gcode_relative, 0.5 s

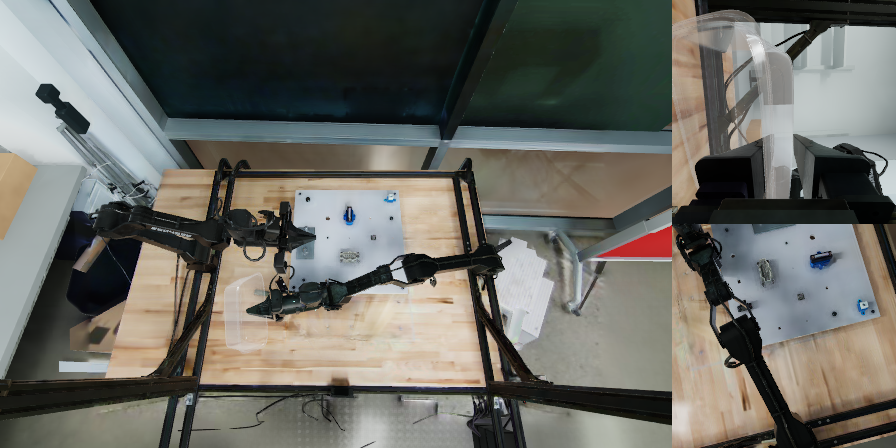R 719 175 124, 97 20 12, -12 -2 99, 17. Camera 470 319 1041, 1 -42 -91, -100 -2 -1

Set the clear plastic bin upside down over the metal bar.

G91 G1 X-14.1 Y-1.9 Z-19.0 A-3.0 B12.1 C-0.1 S57.1
